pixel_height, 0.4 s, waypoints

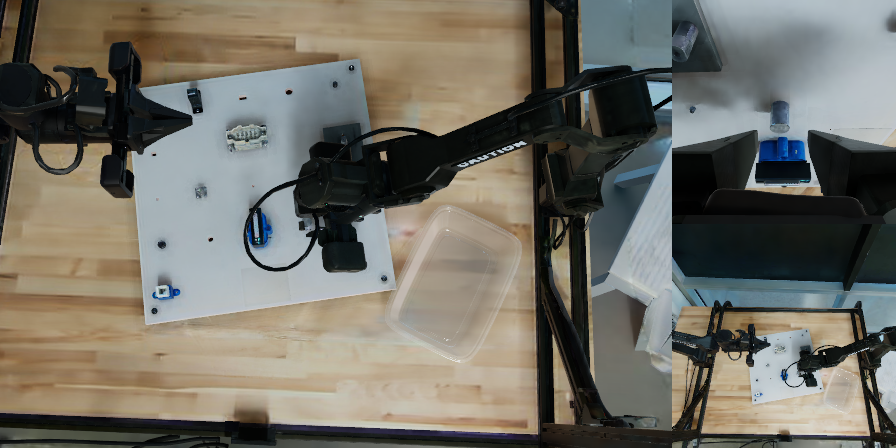R -38 1075 272, -55 83 -7, 12 0 -99, 37. Camera 1142, 0 97 24, 100 0 0

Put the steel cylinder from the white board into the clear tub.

R310223052501500492499
